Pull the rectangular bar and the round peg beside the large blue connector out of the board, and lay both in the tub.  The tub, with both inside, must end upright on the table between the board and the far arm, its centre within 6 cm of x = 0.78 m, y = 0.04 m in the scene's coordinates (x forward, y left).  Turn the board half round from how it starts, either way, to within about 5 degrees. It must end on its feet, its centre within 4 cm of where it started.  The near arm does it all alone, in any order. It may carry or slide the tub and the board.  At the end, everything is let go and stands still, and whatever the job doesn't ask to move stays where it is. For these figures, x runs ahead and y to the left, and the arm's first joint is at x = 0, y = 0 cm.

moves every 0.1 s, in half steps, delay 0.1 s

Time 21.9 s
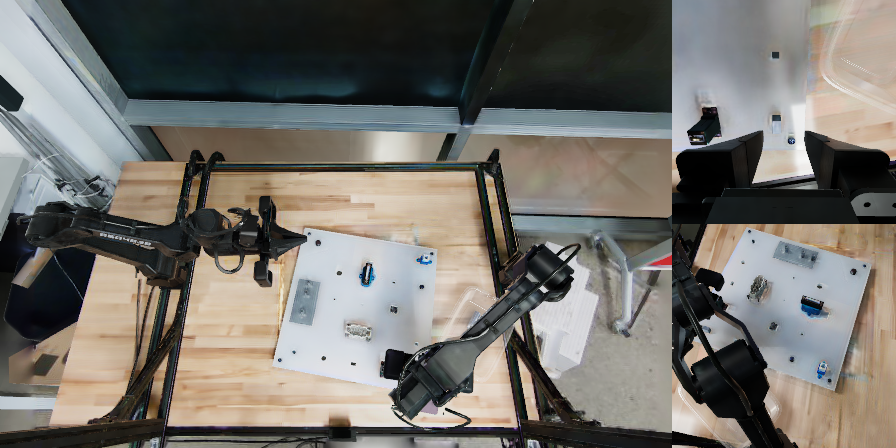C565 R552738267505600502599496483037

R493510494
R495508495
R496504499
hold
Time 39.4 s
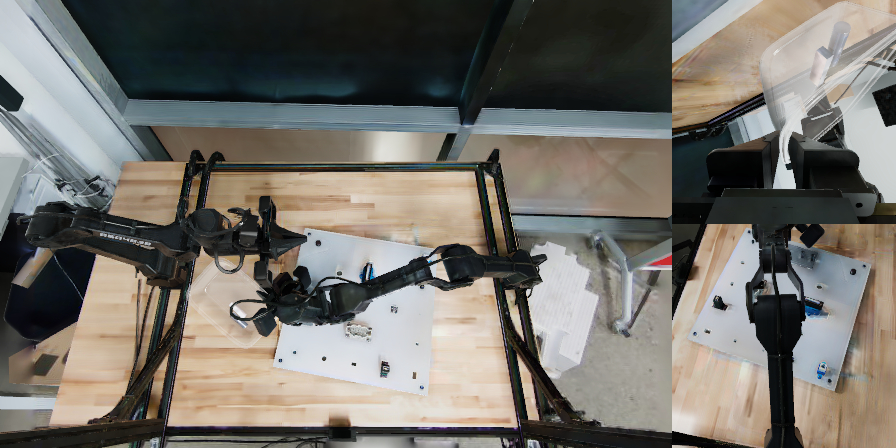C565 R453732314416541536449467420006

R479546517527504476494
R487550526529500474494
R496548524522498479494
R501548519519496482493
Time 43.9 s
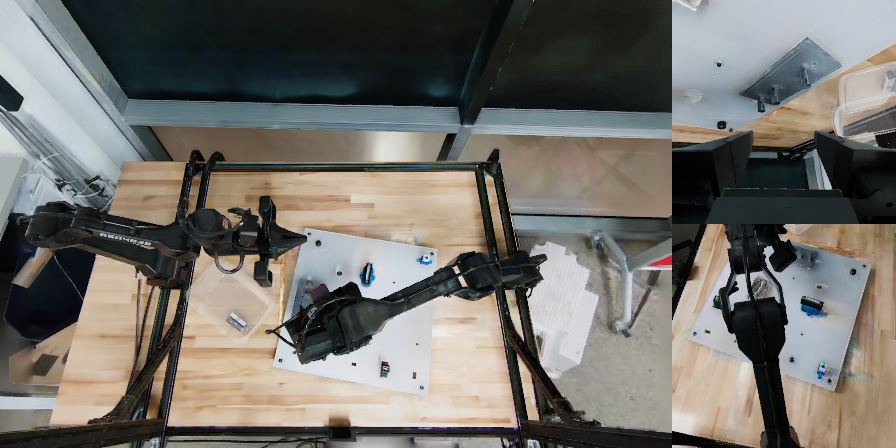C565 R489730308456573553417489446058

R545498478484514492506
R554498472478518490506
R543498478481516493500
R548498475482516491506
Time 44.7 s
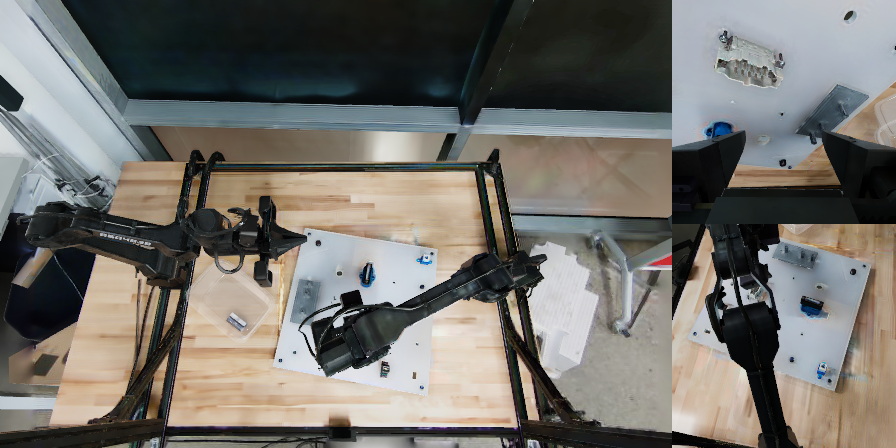C565 R508729298476588541405487471071

R552506472470526486506
R544510474472526487500
R524508486484514492500
R511514490483514494500
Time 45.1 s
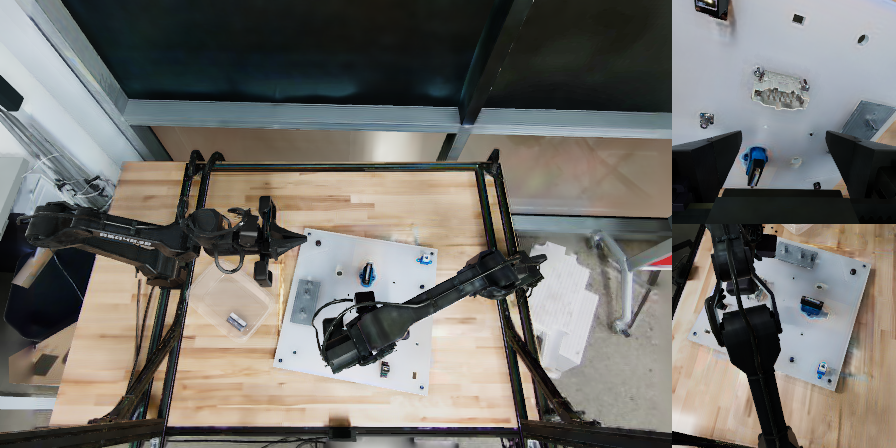C565 R517730293489595528401491489077

R509520490478520490500
R504524491474522489500
R497522495480518491500
R494520500485512494500
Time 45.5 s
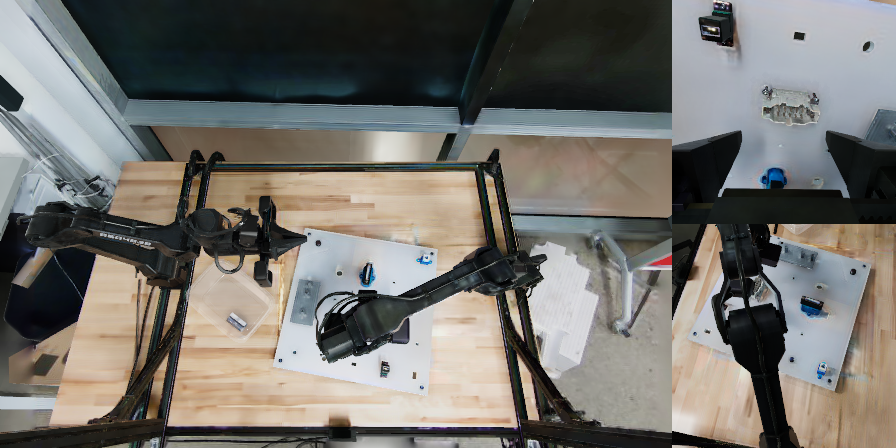C565 R519734292497599515400497504077

R494516499489510495500
R497510497493506496500
R497508497493506496500
R496510499491506496500
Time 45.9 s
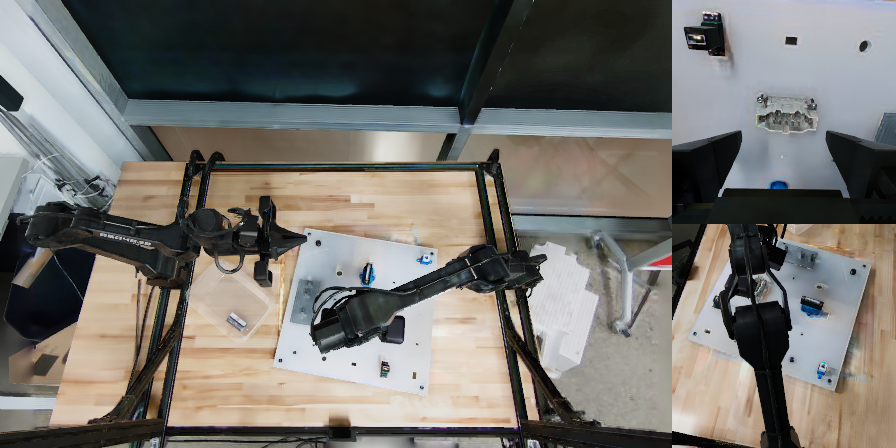C565 R518736292501600508400500510077

R496512499491508496500
R496510499492508498500
R499506498
R500504498
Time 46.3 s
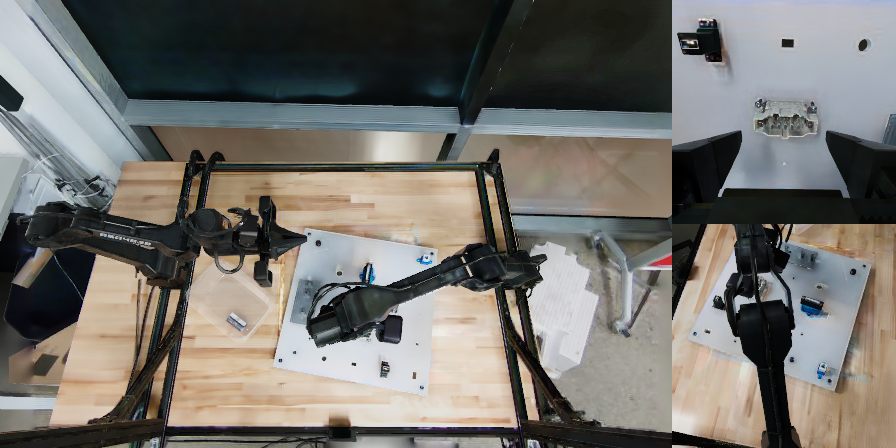C565 R517738292503600503401503515077

hold
hold
R498516500
R498530500
R500534500
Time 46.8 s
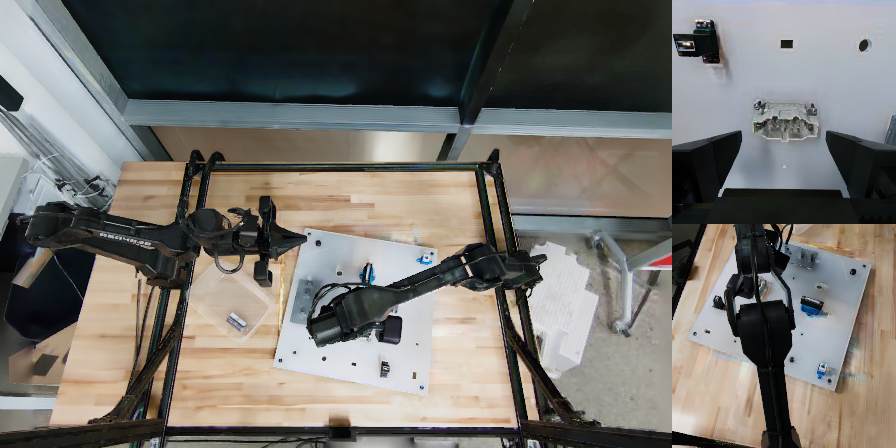C565 R517740292503600503401503515077

R502526499
R500520500
R500518500
R500516500
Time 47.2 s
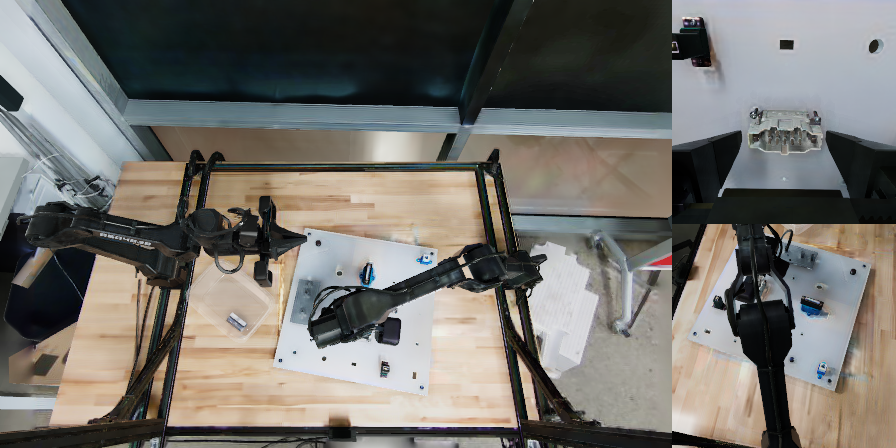C565 R517745292503600503401502515077

R500514500
R500512500
R500514500
R500514500
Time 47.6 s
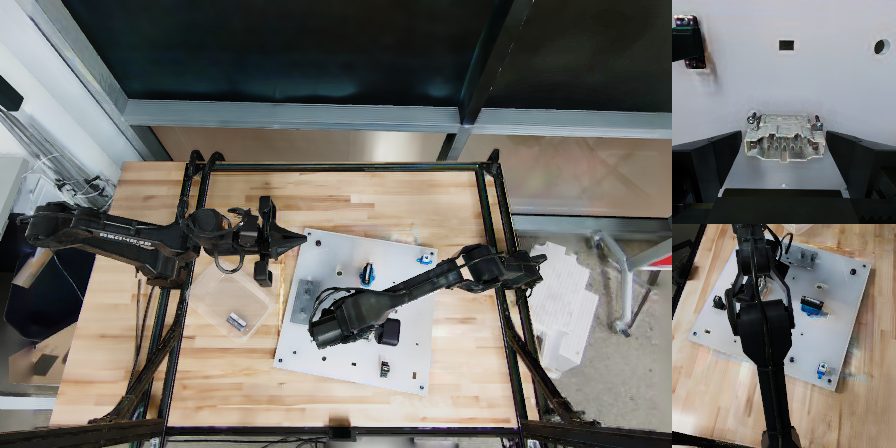C565 R517748292503600503401502515077

R500508500500500498460
R502506500500500498460
R502502500500500500460
R500502500500500500460
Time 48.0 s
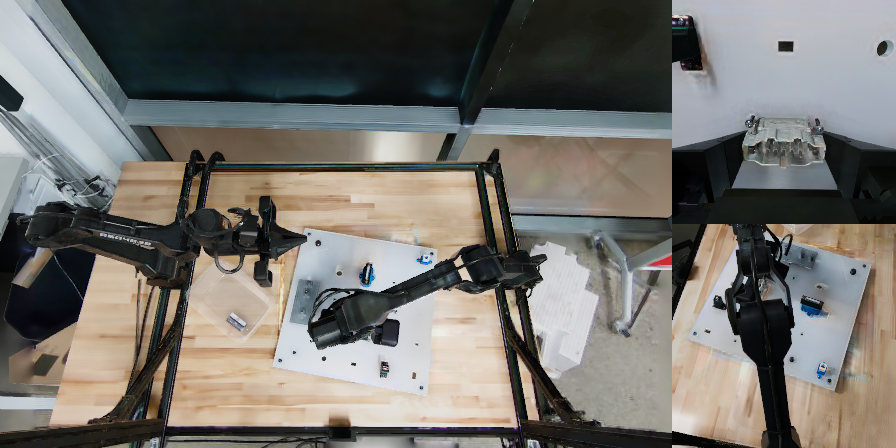C565 R517749291503600503401503515064

R502504500500500498460
R500502500500500500460
hold
hold
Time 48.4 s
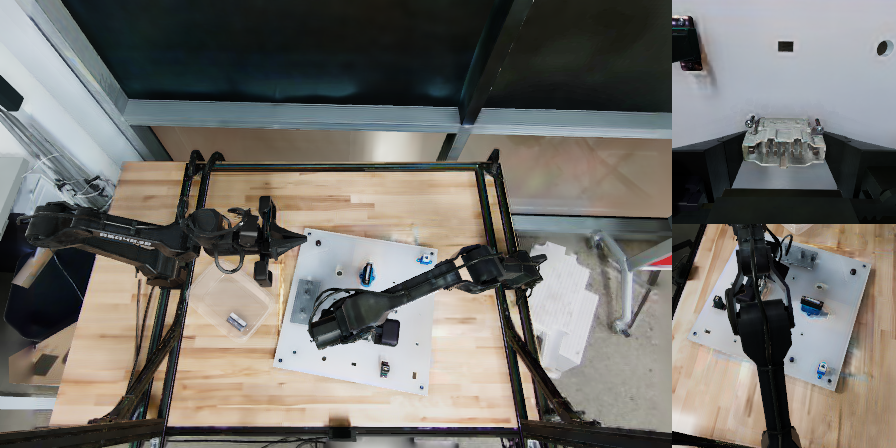C565 R517749291503600503401503515064

hold
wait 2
R502484500
R502468500
R504472499500494500490
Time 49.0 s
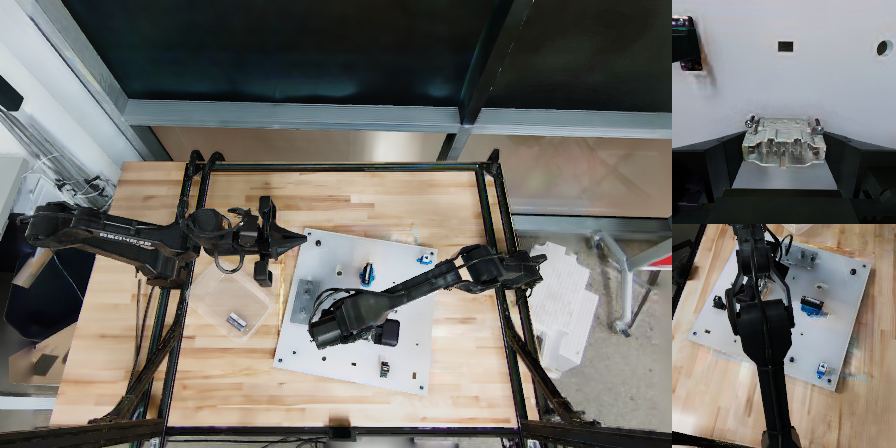C565 R517749291503600503401503515064

R512478501500488500490
R523486506500480502490
R533488506501472504490
R545490511501464502490
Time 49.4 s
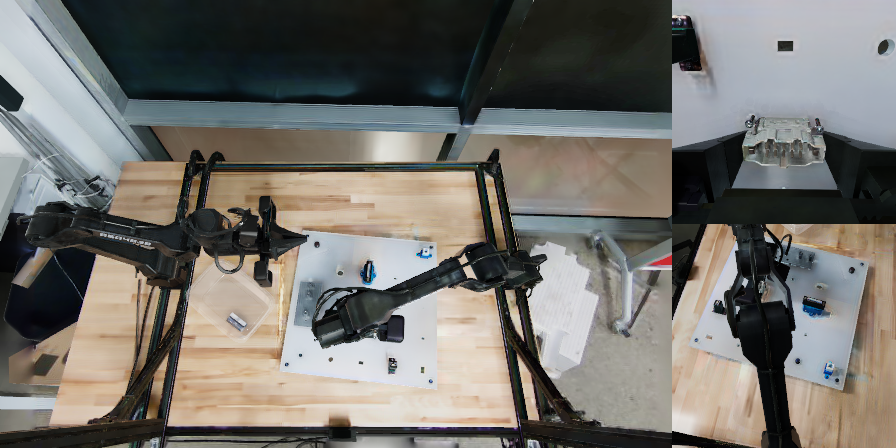C565 R521747293505600504400505507064

R552490515501460502490
R557490521501458502490
R558490523503458505490
R556492522503460505490
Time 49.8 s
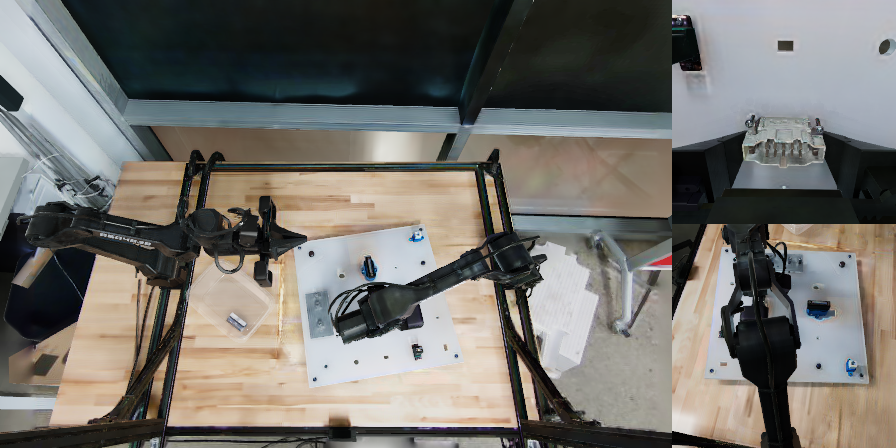C565 R532746296504600505402505480064

R554492524503460505490
R547492524501458504490
R544492523501456502490
R532492520503458505490
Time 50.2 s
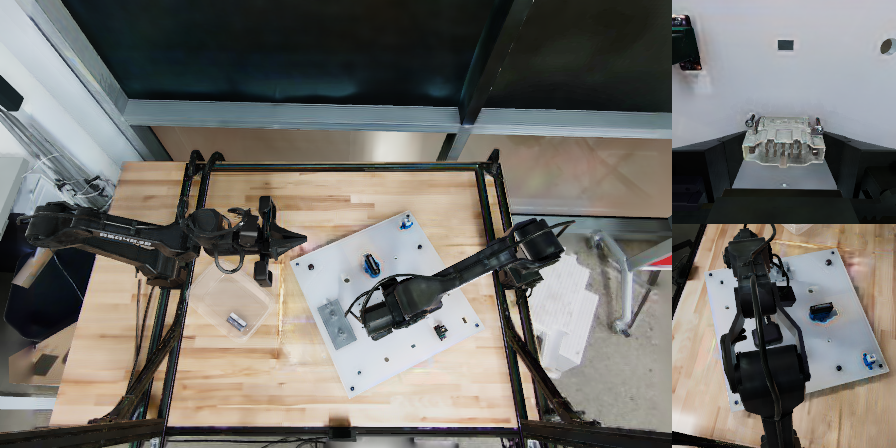C565 R544745302502600507412505453064

R526490519502458507490
R518490519500458506490
R514492520501458504490
R510492519500458506490
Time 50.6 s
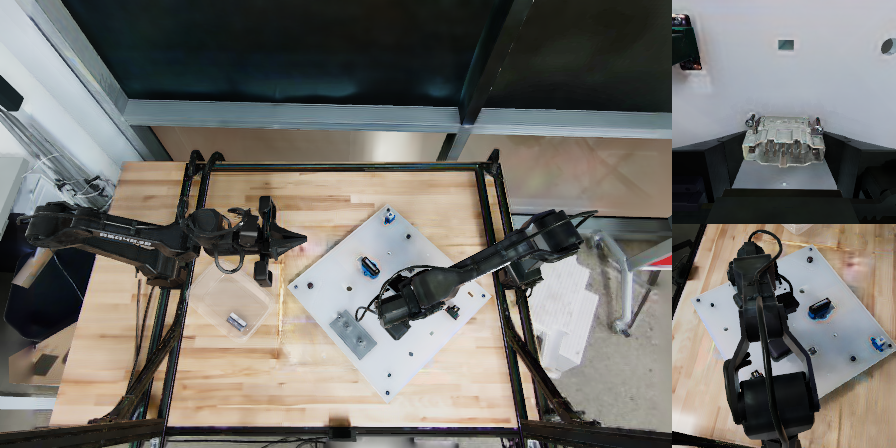C565 R550745306500600508429505430064

R508492518500458506490
R507492520500458506490
R505490522500460506490
R502490523500460506490
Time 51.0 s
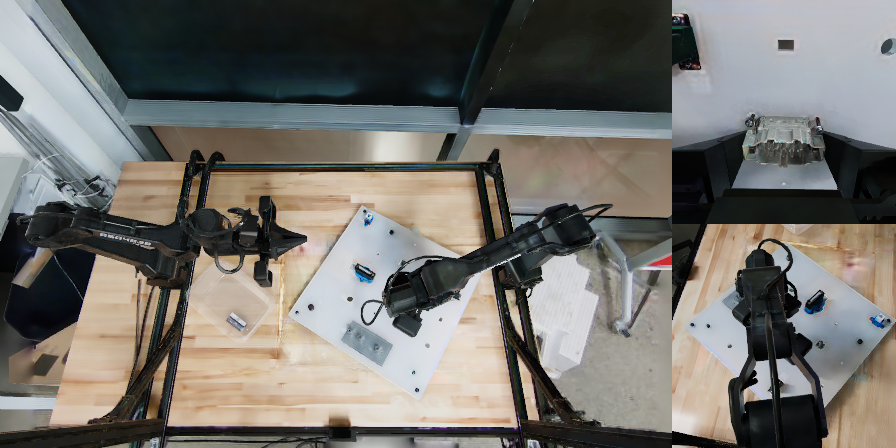C565 R553745311497600507451504413064

R500490523500458508490
R500492525500458508490
R500492525499458506490
R496492526499456506490
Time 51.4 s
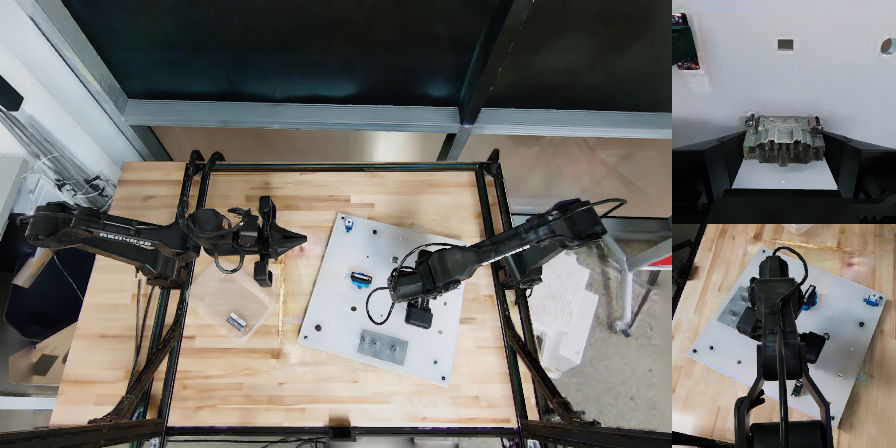C565 R554744316493600504478503403064

R494492525499458506490
R492492523498458508490
R490490524498458508490
R490492524498458508490
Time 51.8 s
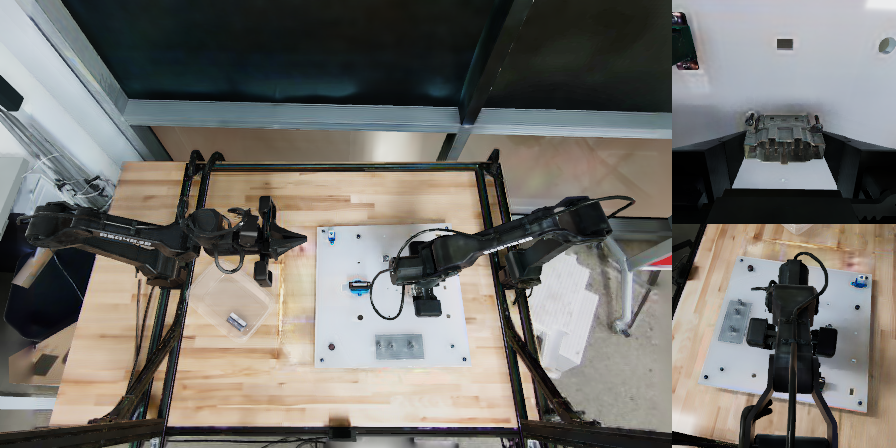C565 R554744321491600500506500400064

R485490525498456508490
R486490523499458506490
R482490524498458508490
R480490522498458508490
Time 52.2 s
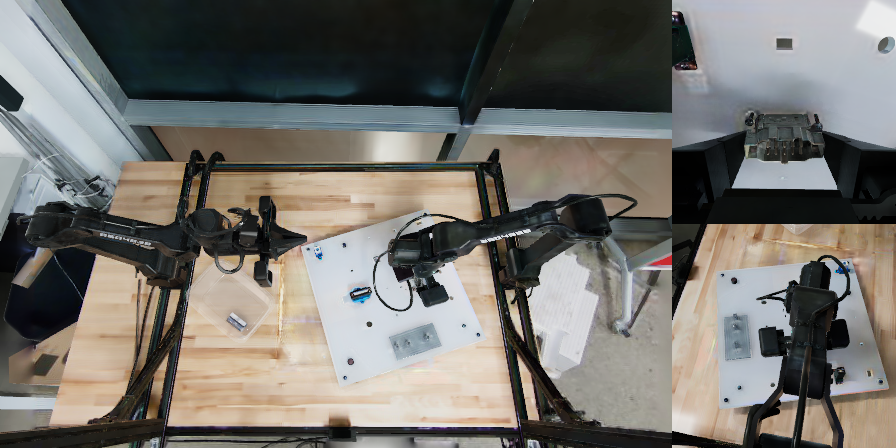C565 R553744326490599494534498406064

R480492522498458508490
R477492519497456505490
R473492518497456505490
R466490514496458507490
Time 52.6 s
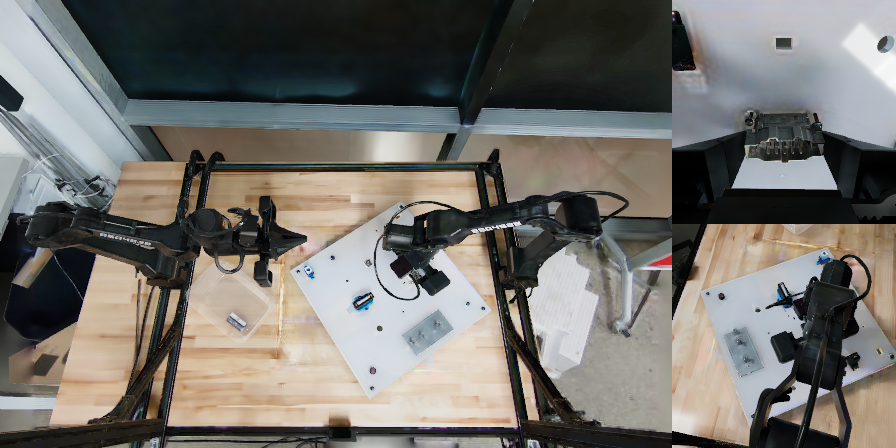C565 R549744330491599488559496419064

R465490510497458505490
R459490506497458505490
R456490503495458505490
R451490500495458505490
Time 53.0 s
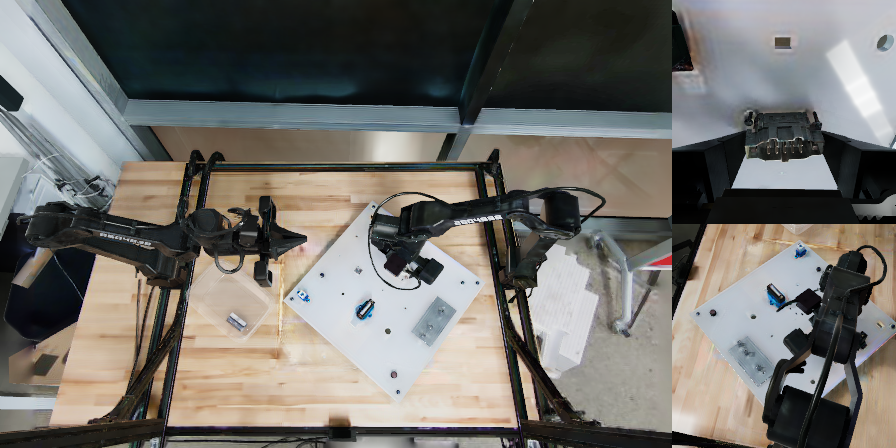C565 R543744332494598482579494440064

R449490499497460505490
R448490495497462505490
R448488493495464505490
R451488492495468505490
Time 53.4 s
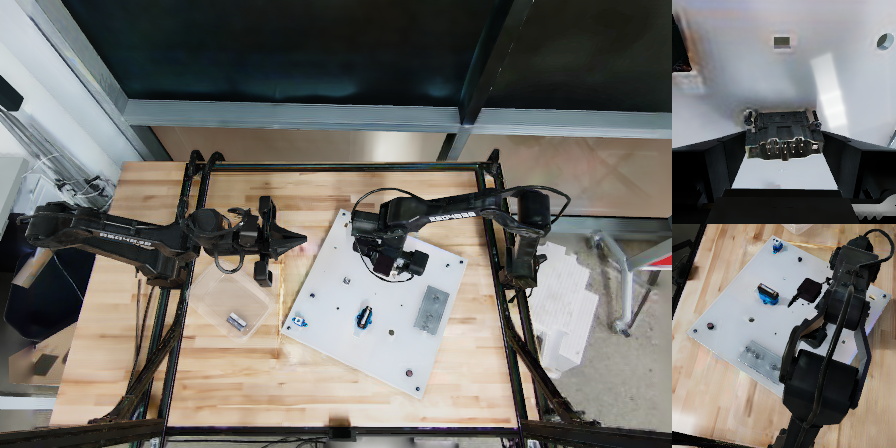C565 R534744332498597477593493463064

R455488491497470505490
R459488490497476503490
R464488489497480503490
R475488492499488504490
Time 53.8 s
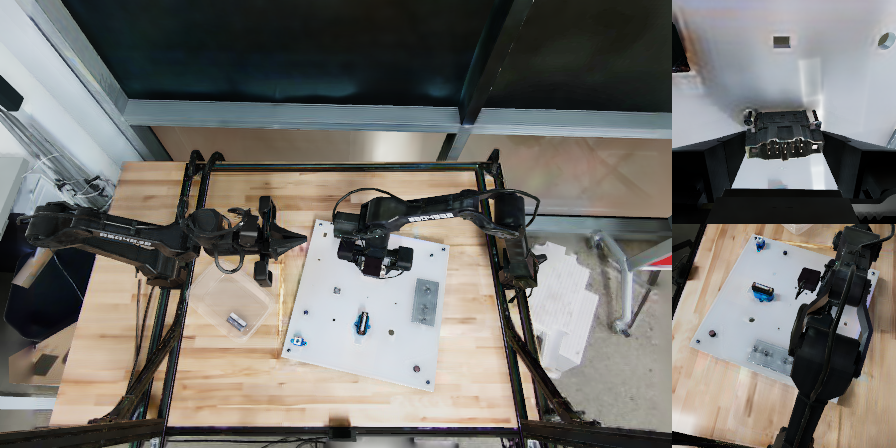C565 R526744330502597474598493482064

R481490493499492504490
R481490493497490503490
R484490496497492503490
R489488495
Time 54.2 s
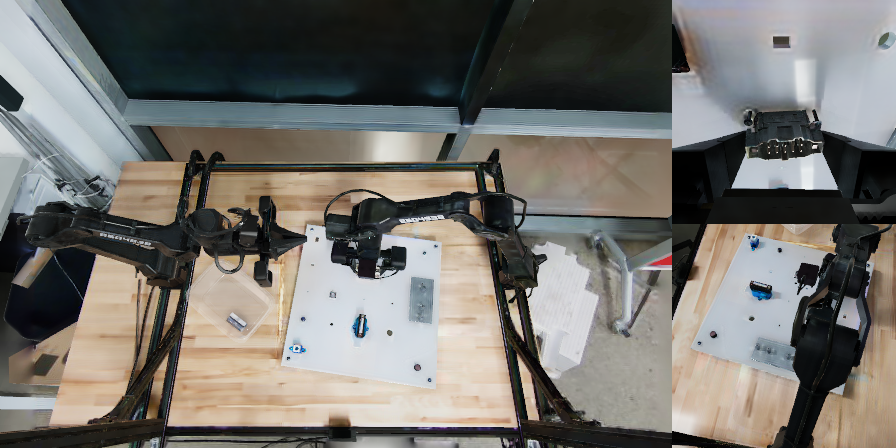C565 R522745329504596474599493488064

R491488496
R493494496
R492498498
R496502499
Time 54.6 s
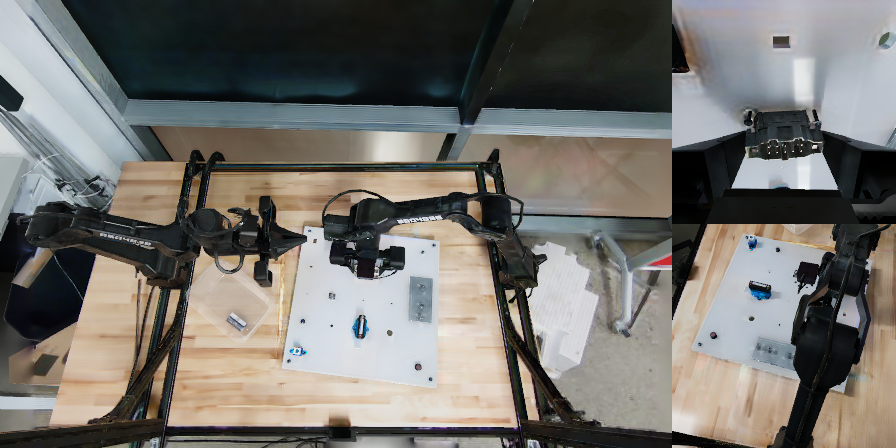C565 R522745329504596473599493489064

R494504499
R494502499
R494496499
R496492499
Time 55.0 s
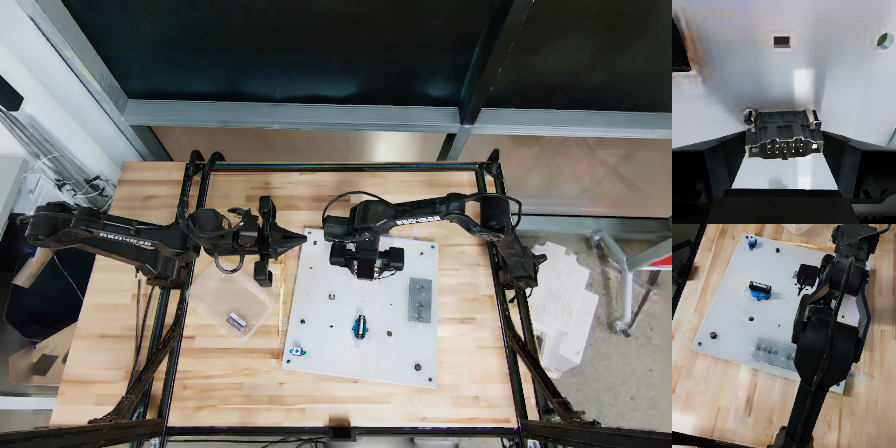C565 R522747329504596473599493490064

R497492497
R499494498
R496492499
R496494499
R496494499
R497494497
R496492499
R496492499
R496492499
R494492499
R494492499
R496494499500500502516
R496492499500500502516
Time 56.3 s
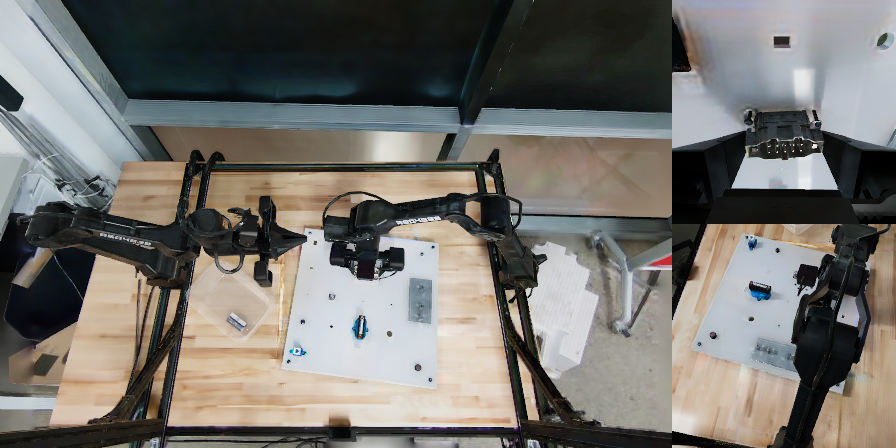C565 R522747329504596473599493490064

R494492499499500504515
R498496500
hold
hold
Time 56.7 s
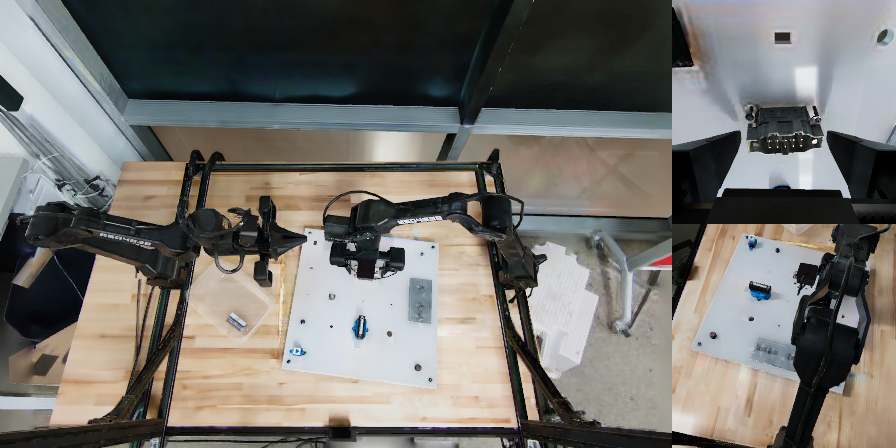C565 R522745329503596472599494490079

hold
R499480504
R499462510
R507448512
R517446513
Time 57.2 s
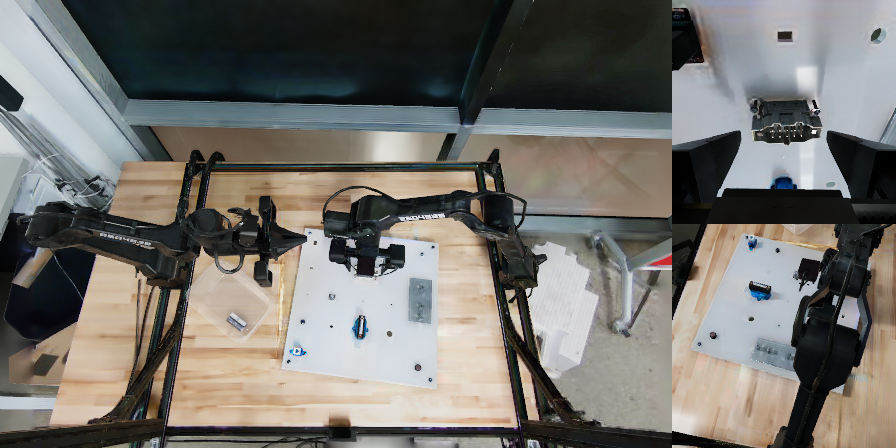C565 R521741330502596472599494489079

R539446508
R559448505
R572452502
R572452500
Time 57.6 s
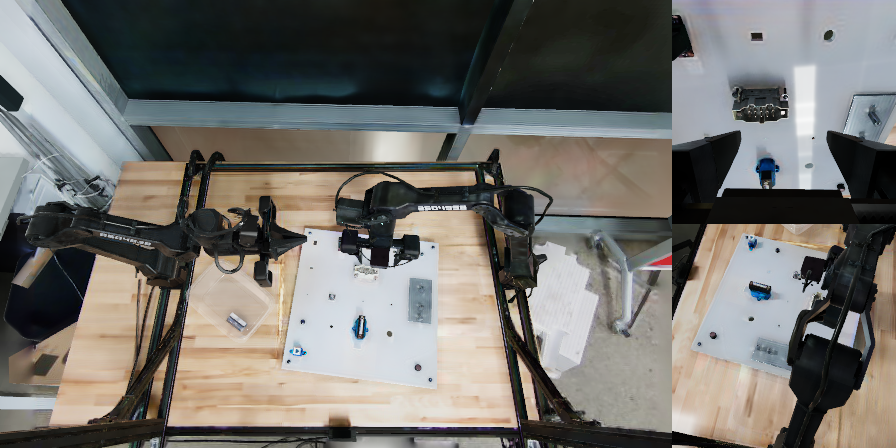C565 R530730331502596472599495489079

R560462499
R548470500
R527484501
R508494500
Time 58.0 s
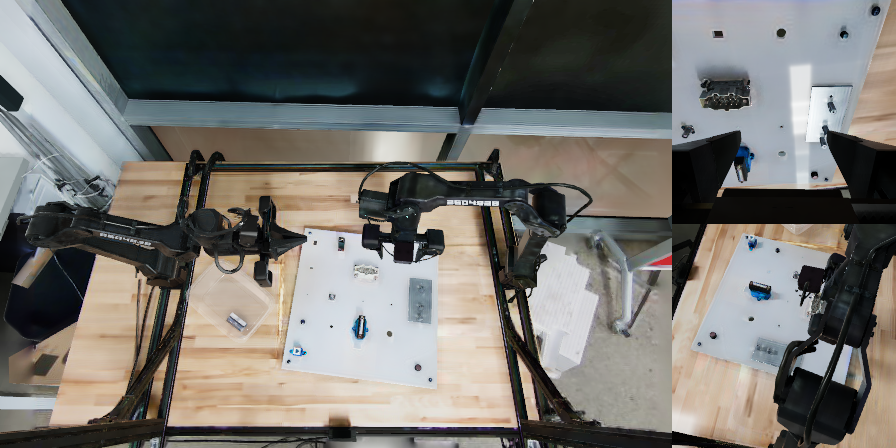C565 R541722331502596472599494489079

hold
hold
hold
hold
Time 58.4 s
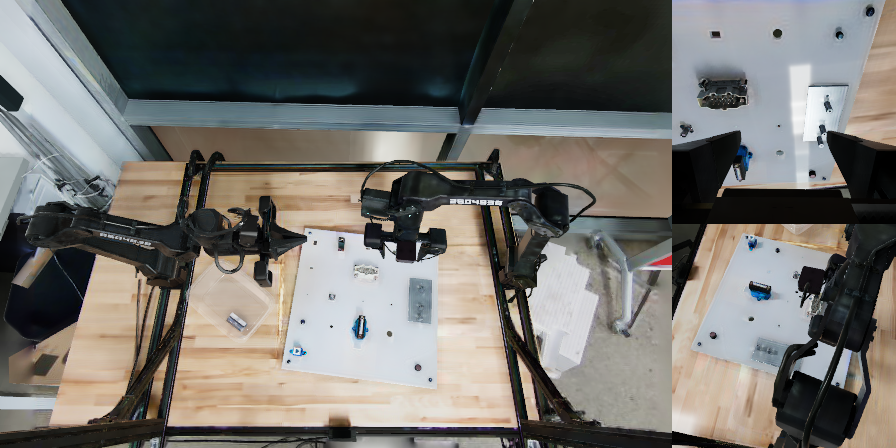C565 R541722331502596472599494489079

hold
hold
hold
hold
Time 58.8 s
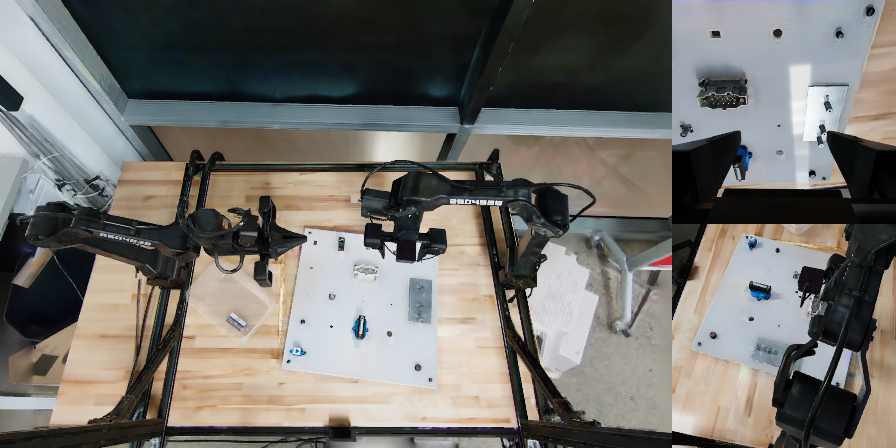C565 R541722331502596472599494489079

hold
hold
hold
hold
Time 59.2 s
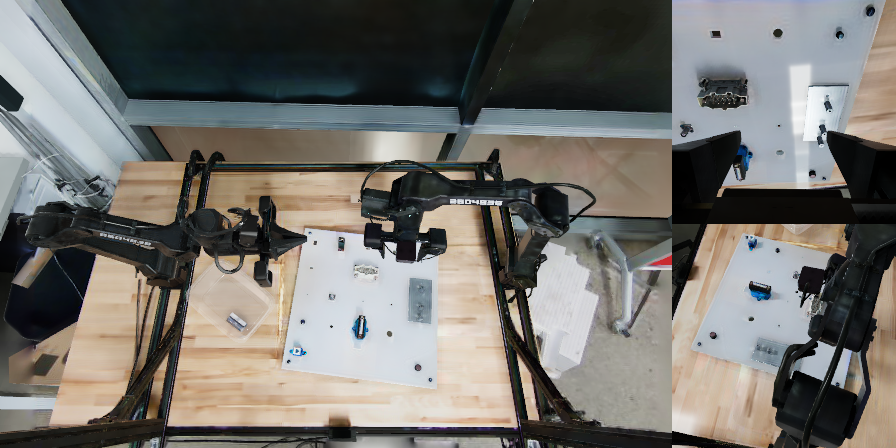C565 R541722331502596472599494489079

done
